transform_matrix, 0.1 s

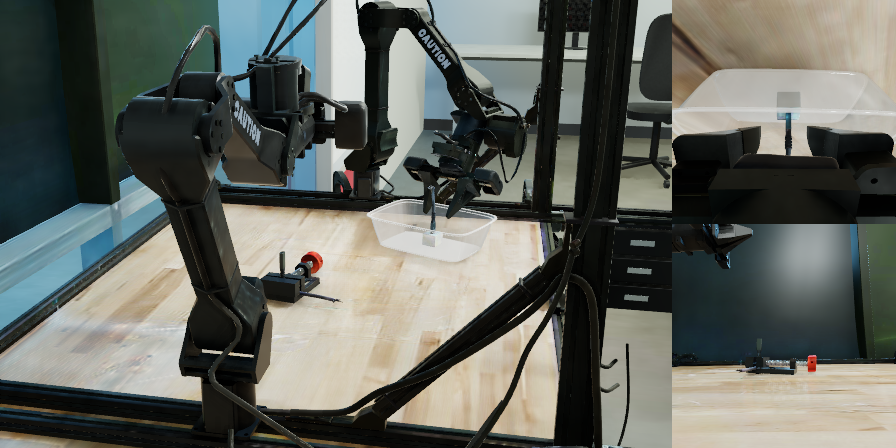R 200 165 60, 58 -29 -76, 43 90 -2, 43. Camera 1664 246 489, -94 -17 -30, -18 98 0
matrix: -0.689 0.429 0.585 0.200 0.315 0.903 -0.291 0.165 -0.653 -0.016 -0.757 0.060; gripper: 0.043

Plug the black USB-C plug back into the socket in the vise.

matrix: -0.688 0.431 0.584 0.206 0.319 0.902 -0.291 0.162 -0.652 -0.015 -0.758 0.054; gripper: 0.024
